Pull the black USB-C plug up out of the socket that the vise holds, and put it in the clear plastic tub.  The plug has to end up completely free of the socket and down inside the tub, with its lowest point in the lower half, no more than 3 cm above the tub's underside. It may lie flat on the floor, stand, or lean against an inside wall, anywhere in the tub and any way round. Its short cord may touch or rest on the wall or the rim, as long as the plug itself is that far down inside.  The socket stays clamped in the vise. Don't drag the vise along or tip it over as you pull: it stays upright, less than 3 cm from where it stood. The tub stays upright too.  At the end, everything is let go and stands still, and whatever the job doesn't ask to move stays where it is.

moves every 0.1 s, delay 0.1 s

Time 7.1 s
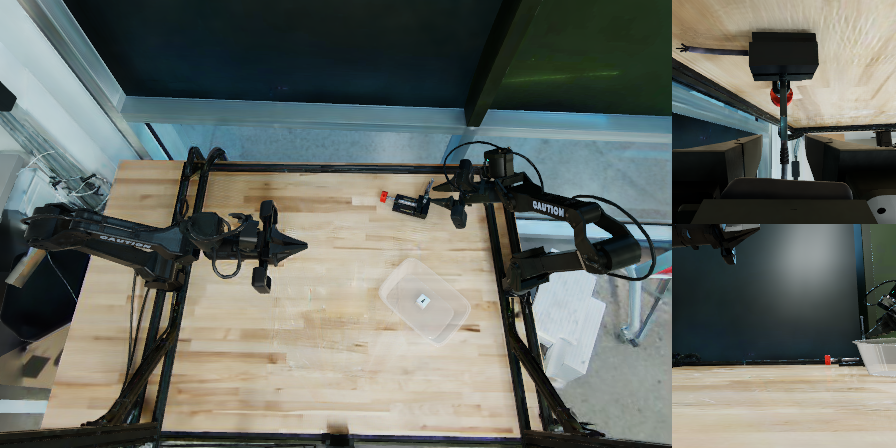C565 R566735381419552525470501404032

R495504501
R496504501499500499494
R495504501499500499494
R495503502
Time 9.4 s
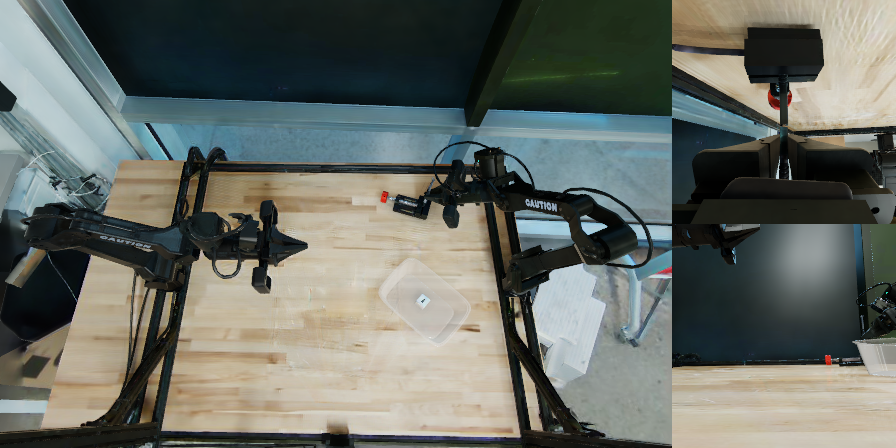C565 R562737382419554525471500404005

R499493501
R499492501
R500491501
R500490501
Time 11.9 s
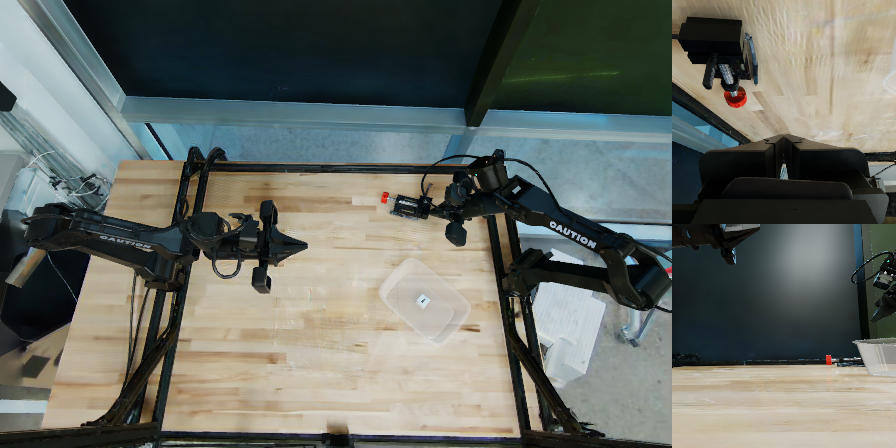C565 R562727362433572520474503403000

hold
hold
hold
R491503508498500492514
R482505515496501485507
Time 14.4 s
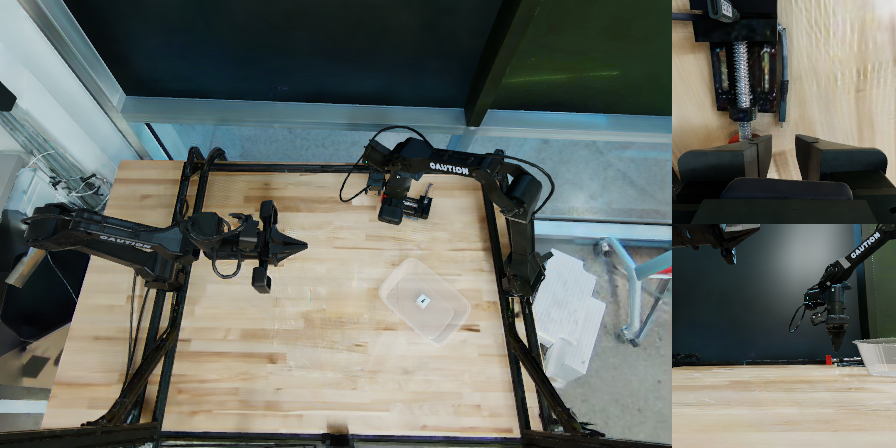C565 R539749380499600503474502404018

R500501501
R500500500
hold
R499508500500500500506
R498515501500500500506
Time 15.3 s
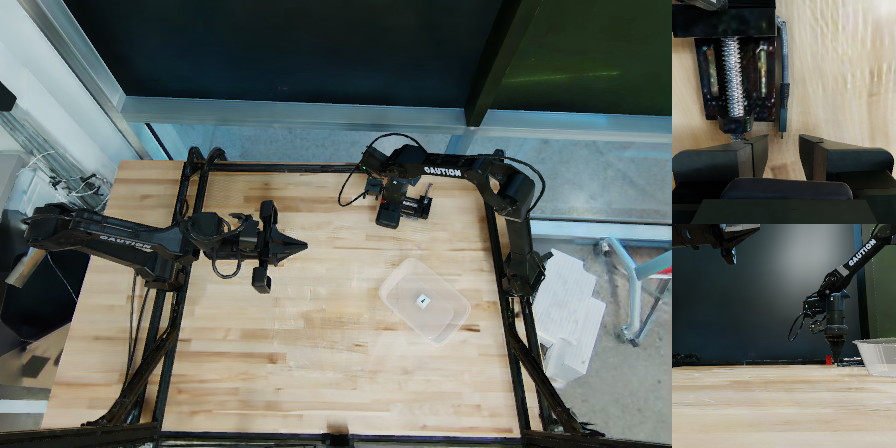C565 R539756380499600503473502404023

R501508499
R501506500
R501504499
R499502498
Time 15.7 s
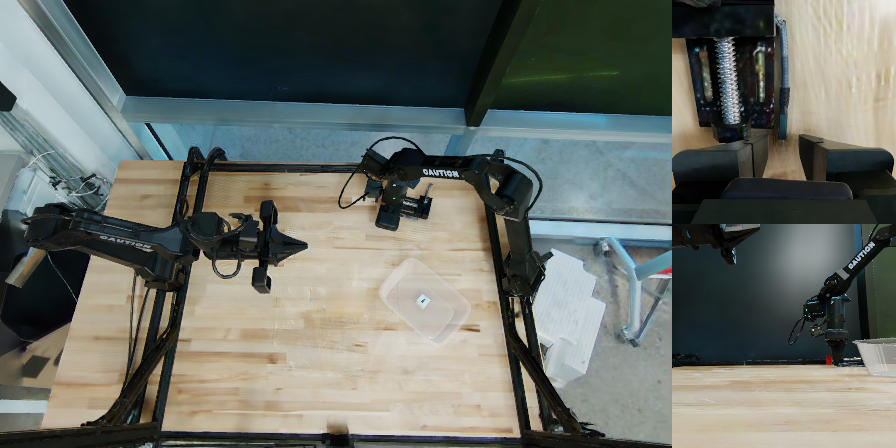C565 R539759380499600503473502404023

R499501495
R498501493
R498501492
R498500491
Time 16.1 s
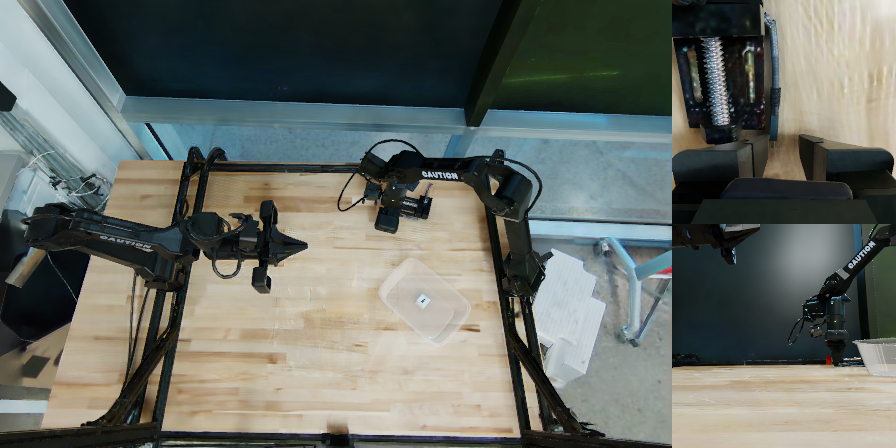C565 R538759378499600502473502404023

R500500492
R501501493
R503500497
R506501500
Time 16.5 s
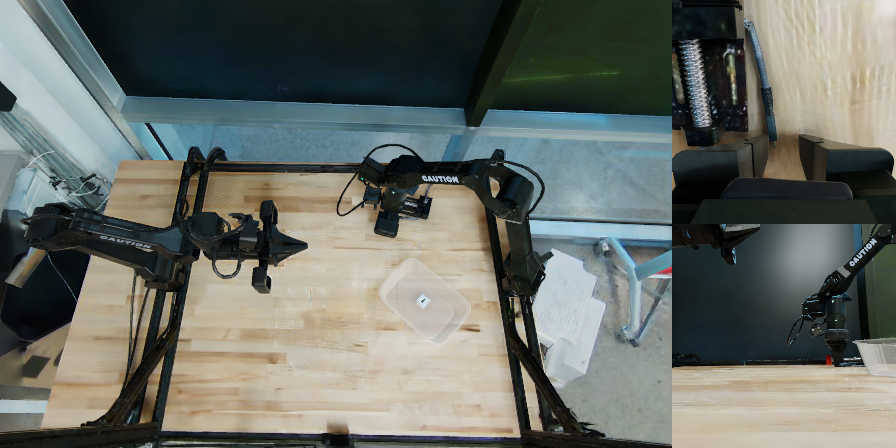C565 R538759375499600502473502404023

R506500500
R506500501
R506500501
R507500501
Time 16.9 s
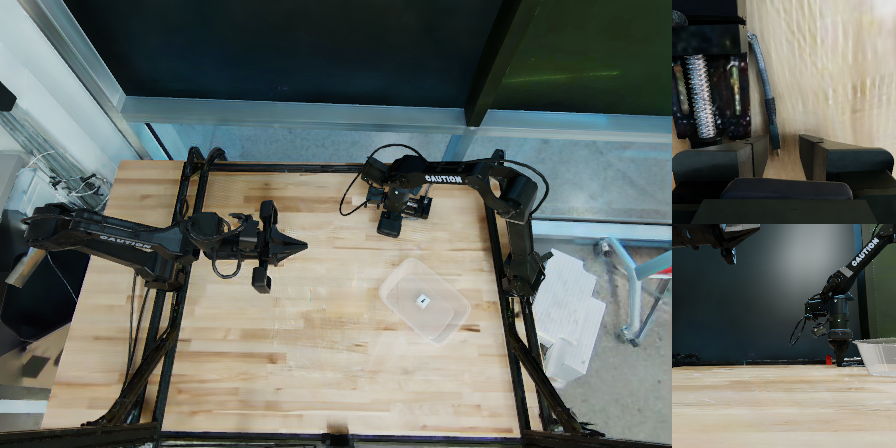C565 R540759375499600502473502404023

R504500501
hold
hold
hold
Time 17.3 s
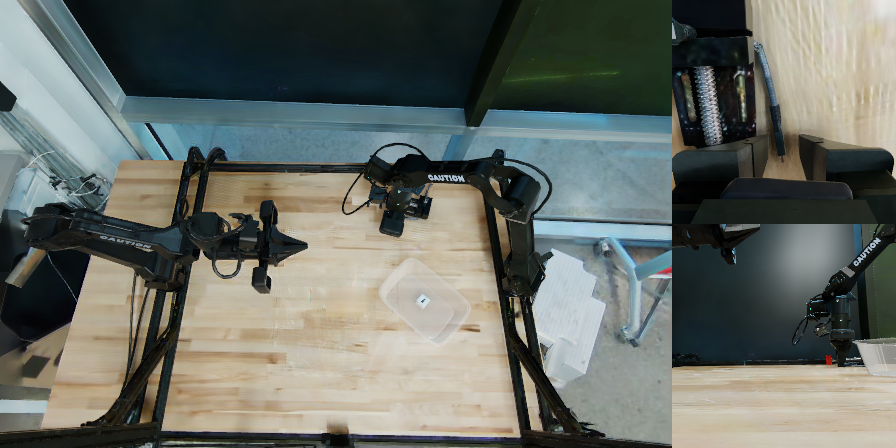C565 R542759376499600502473502404023

hold
R500501499500500500476
R500501499500500500476
R500500500500500500488
hold
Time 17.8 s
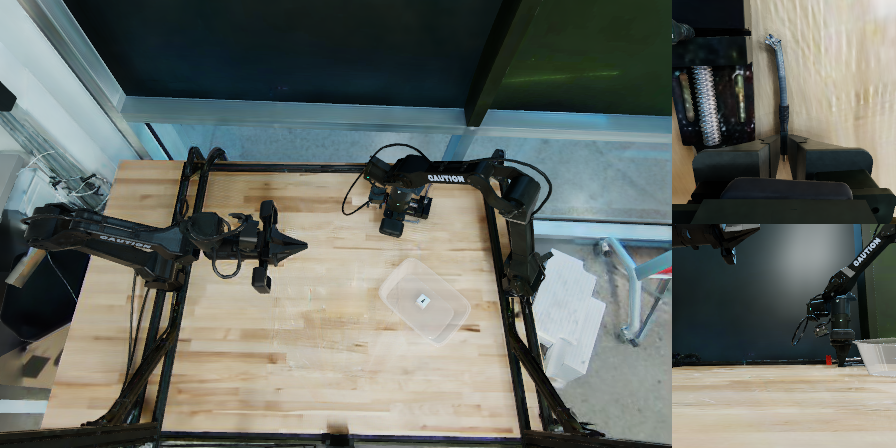C565 R542759375499600503473502404005

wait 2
R500497500
R500494500
R500487499
R499482498
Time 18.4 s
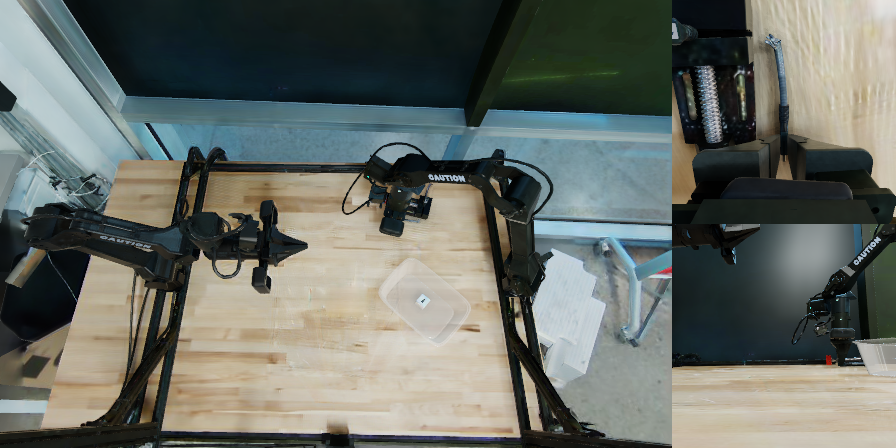C565 R542757375499600502473502404005

R498473495
R497467492
R499478495
R500493498
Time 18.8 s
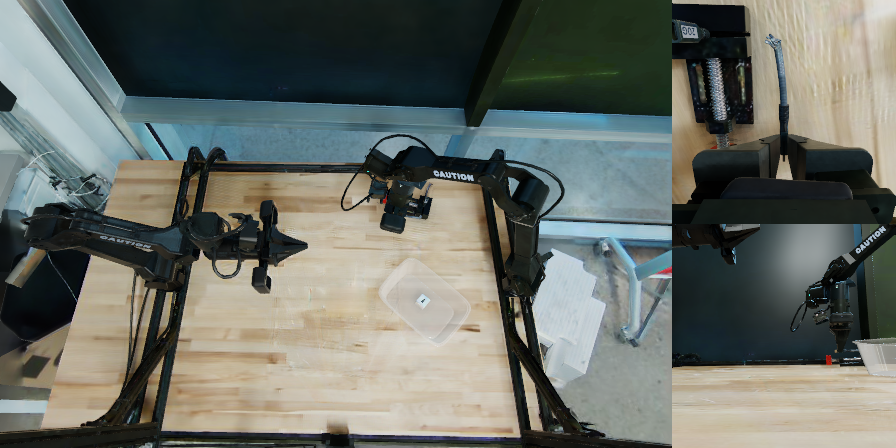C565 R541748374499600502473502404005

hold
hold
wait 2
R501486485
R503472471
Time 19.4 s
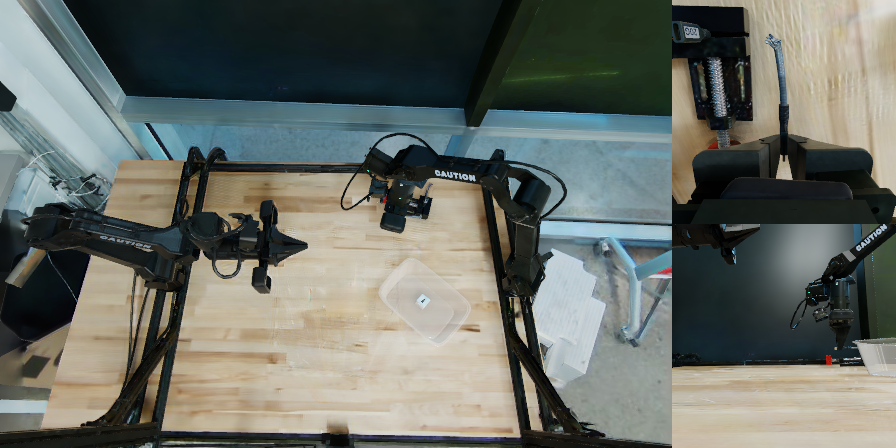C565 R541746373499600503473502404005

R503474464
R504483465
R504489465
R503492477
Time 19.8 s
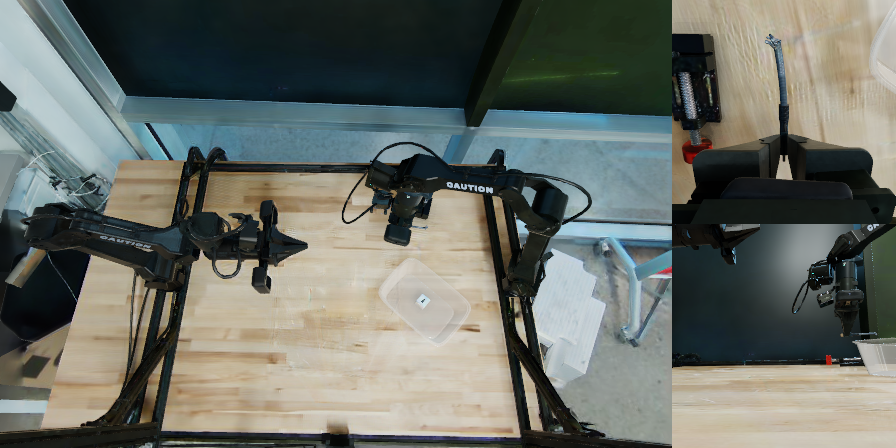C565 R542737359499600503473503404005

R503495477
R504495470
R504495462
R503497476
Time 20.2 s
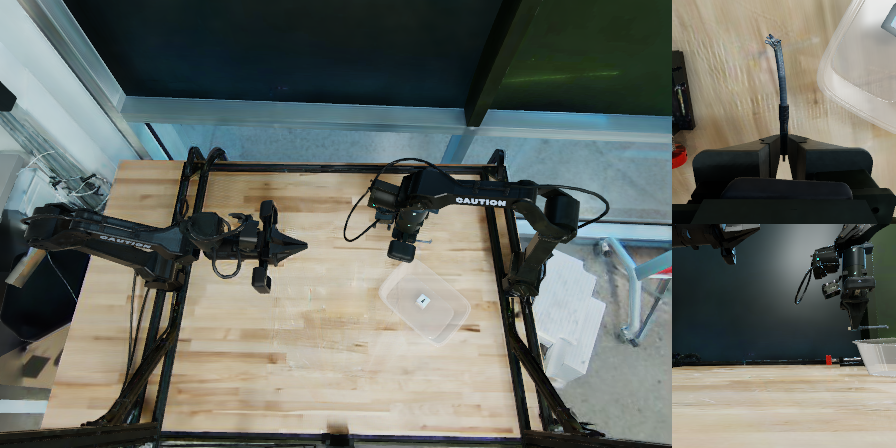C565 R543734348499600503473503404005

R503500476
R504501470
R504502464
R502501476
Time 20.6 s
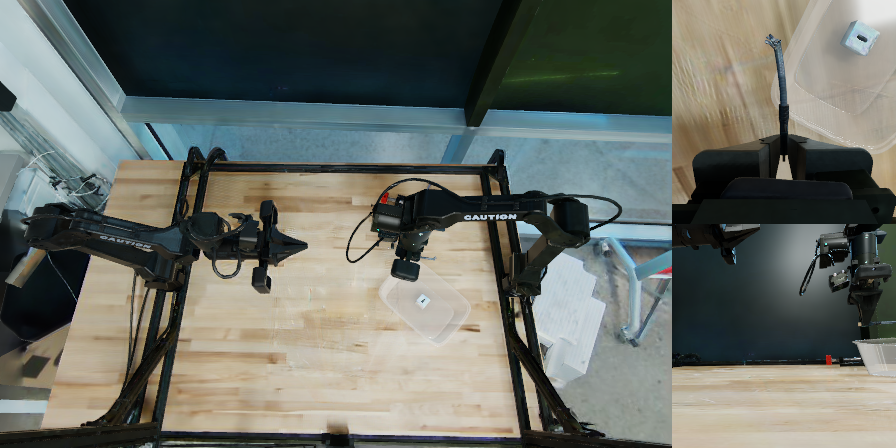C565 R544734336500600504473503404005

R502505482
R502506484
R502507484
R501506487
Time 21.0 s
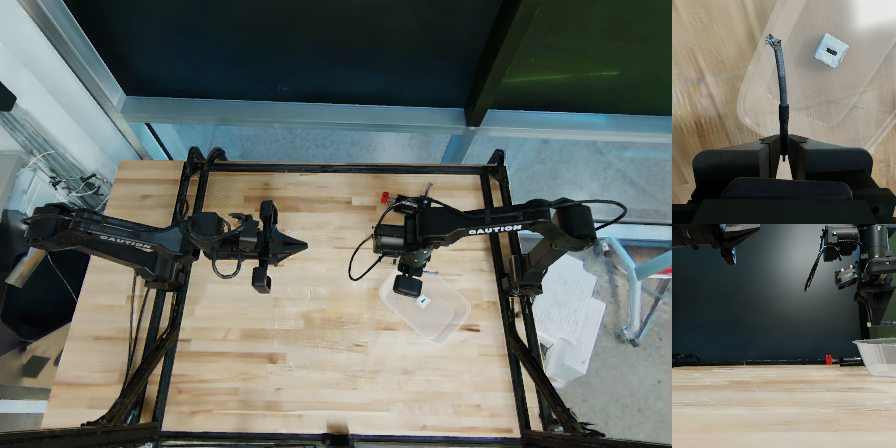C565 R545736328500600504473503404005

R501505490
R501504492
R501503493
R501503494
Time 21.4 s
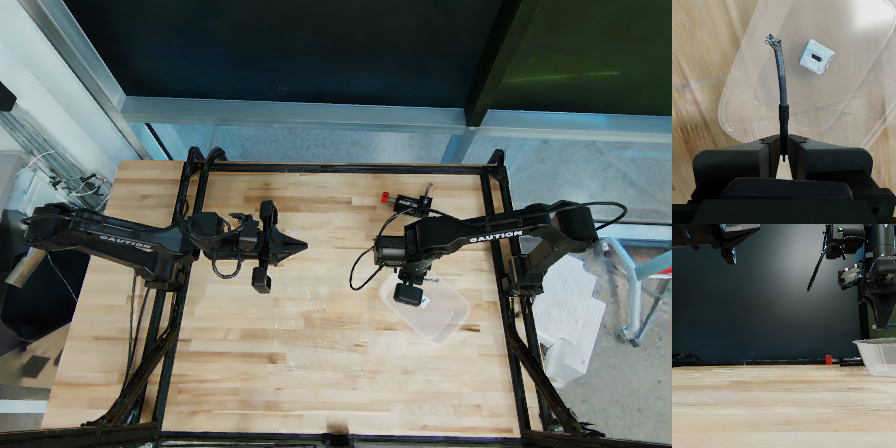C565 R545738324499600504473504404005

R501502495
R500502495
R501502494
R500501496
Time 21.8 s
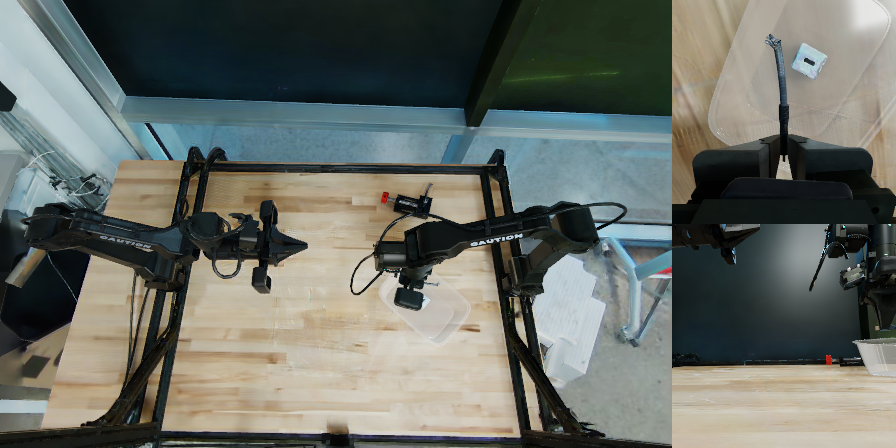C565 R546739322499600504473504404005

hold
hold
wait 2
R500515500
R500526500
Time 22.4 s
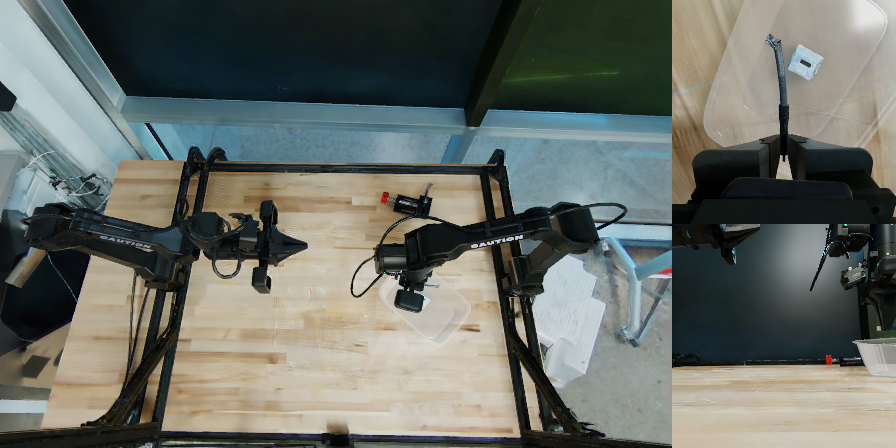C565 R546739321499600504473504404005

R501525500
R501519500
R500518500
R501516500
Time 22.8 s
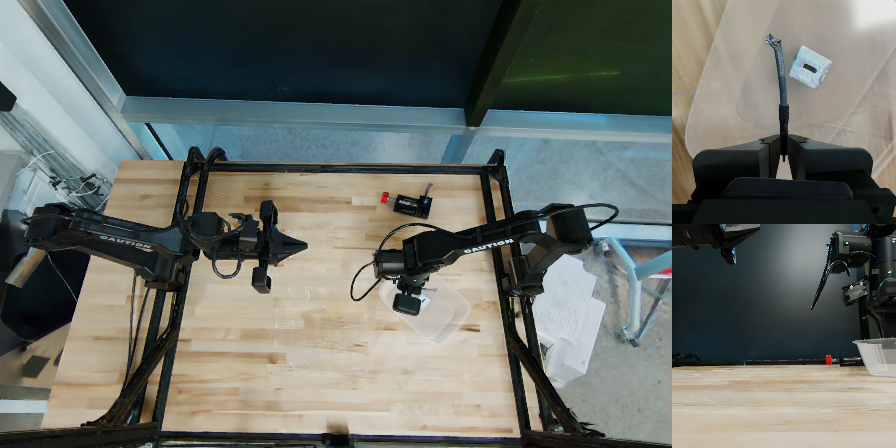C565 R546749321499600504473504404005

R500512500
R500510500
R500508500
R501507500
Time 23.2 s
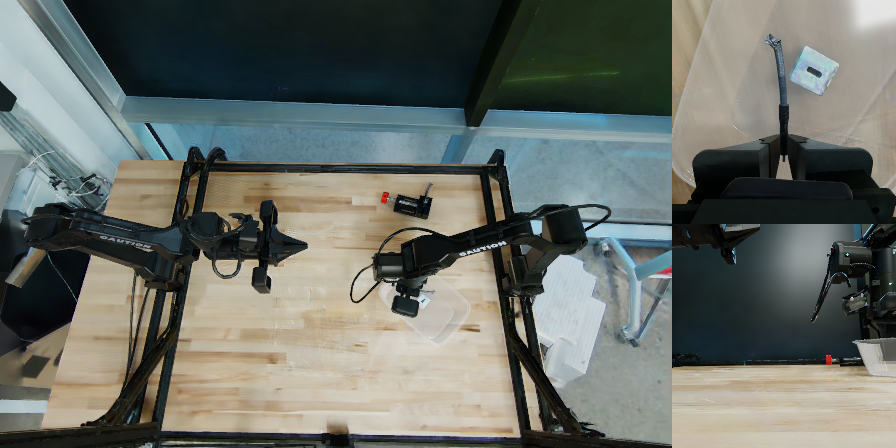C565 R546754322499600504473504404005

R501507500
R500507500
R500506500
R501505500
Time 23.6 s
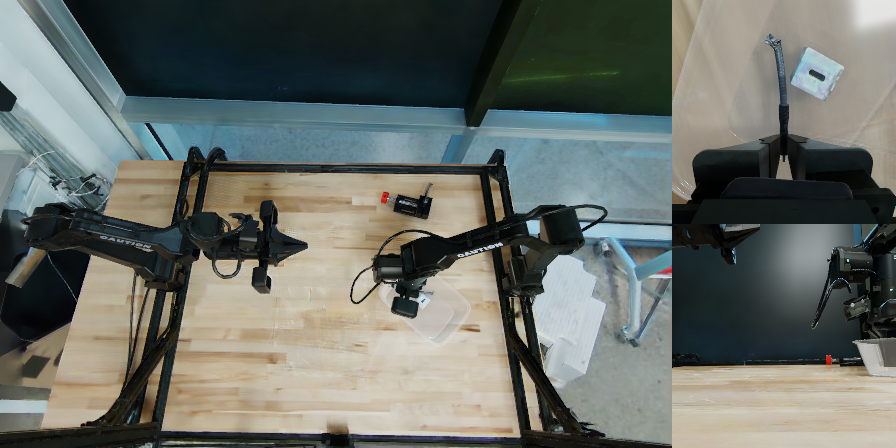C565 R546756322499600504473504404005

R500503500
hold
hold
hold
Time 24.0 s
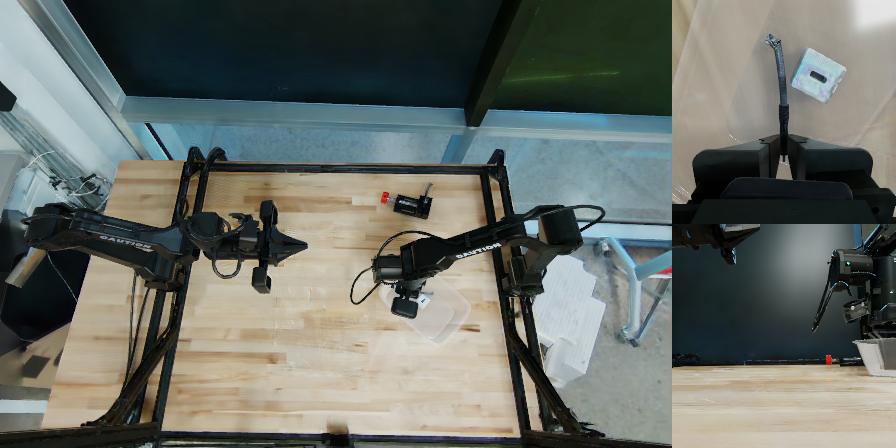C565 R546757322499600504473504404005

R500500499500500500516
R500500500500500500516
R500500500500500500512
hold
hold
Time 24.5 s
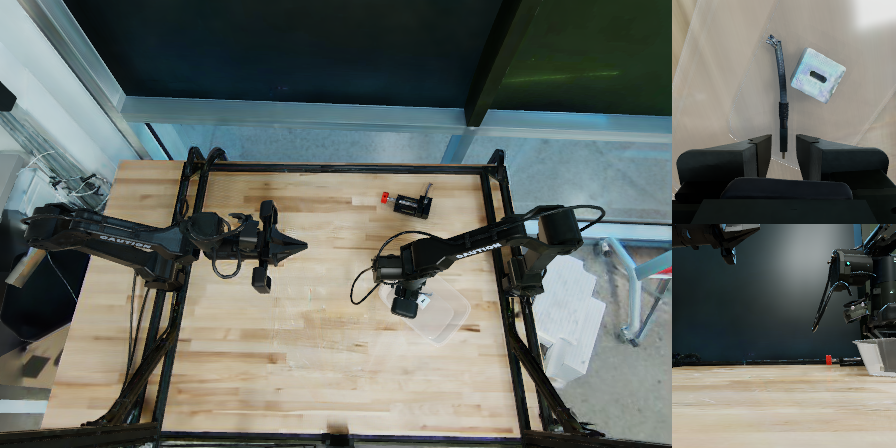C565 R546757322499600504473504404019

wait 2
R502483500
R504465499
R511451497
R517448495
